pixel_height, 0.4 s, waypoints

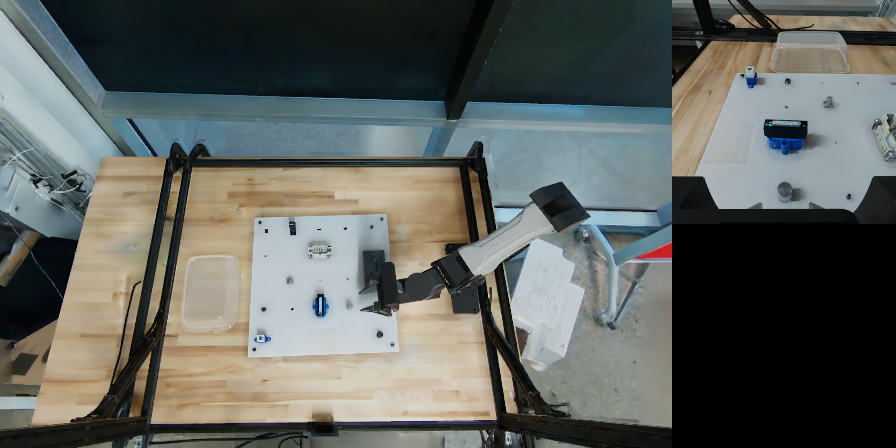R 86 989 216, -90 43 -6, -7 0 100, 40. Camera 1072, 1 92 40, 100 -1 0

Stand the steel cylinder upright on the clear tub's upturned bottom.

R350306045500500500493
